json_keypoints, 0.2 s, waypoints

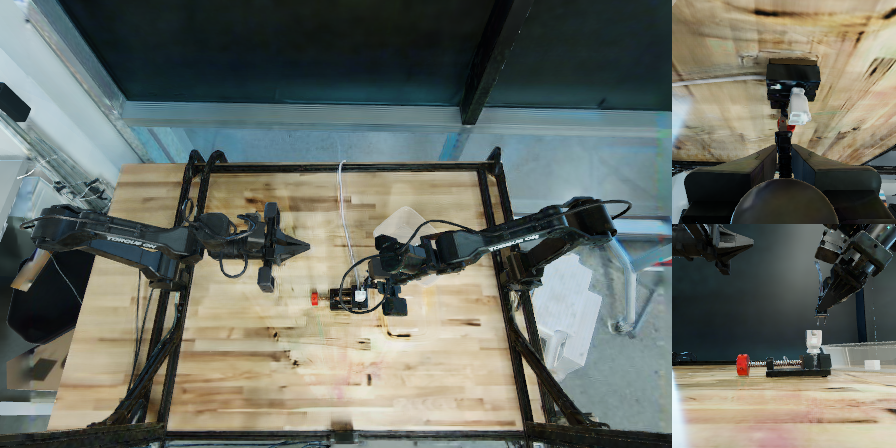R 397 40 122, 64 4 -77, -7 100 -1, 13. Camera 468 305 1019, 1 -43 -90, -100 -1 -1
{"arm": {"points": [320.1, 36.0, 214.2, 397.6, 24.2, 122.0, 395.4, 56.6, 121.7]}}

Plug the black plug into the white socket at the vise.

{"arm": {"points": [325.9, 43.4, 212.0, 402.9, 36.0, 119.8, 402.0, 55.9, 119.5]}}
